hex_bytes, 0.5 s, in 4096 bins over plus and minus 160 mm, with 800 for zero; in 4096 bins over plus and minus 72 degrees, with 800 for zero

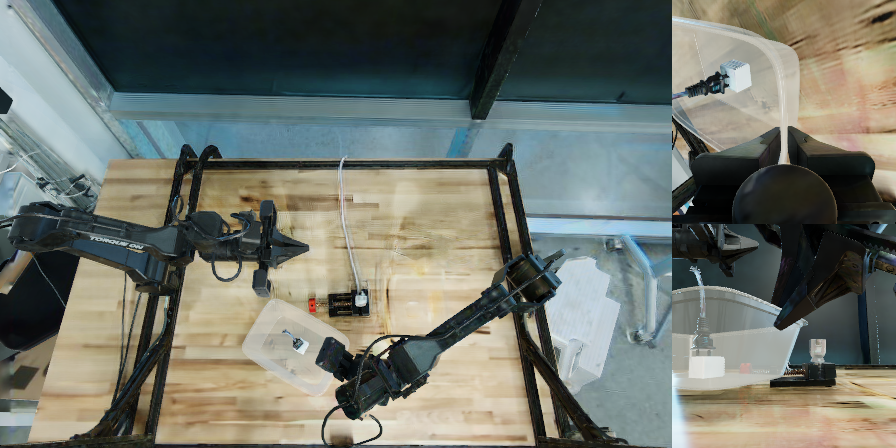R -7 936 92, -57 81 13, 72 57 -40, 5. Camera 1018, -1 90 43, 100 1 0

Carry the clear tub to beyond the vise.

86B5C298B8097F07EBFFF
